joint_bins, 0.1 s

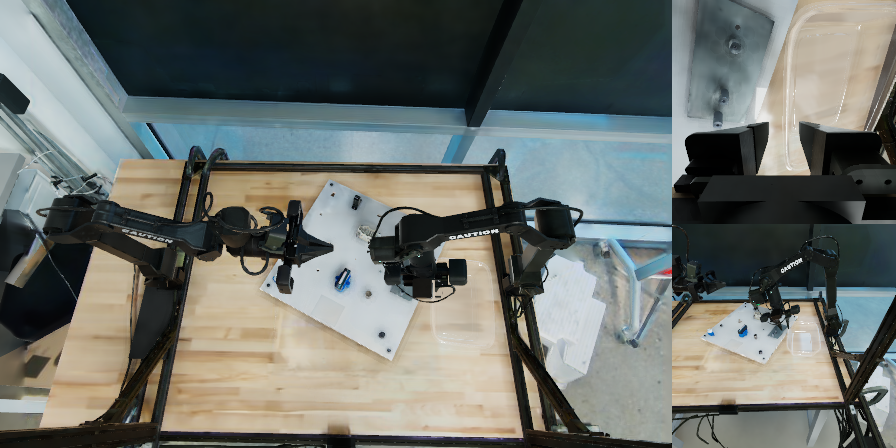R joints -2 103 73 -78 -14 -87, 247 32 90, -30 26 -92, -94 8 33, 29. Camera 472 307 1023, 1 -43 -90, -100 -2 0

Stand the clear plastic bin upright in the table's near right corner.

128 128 127 129 128 128 95
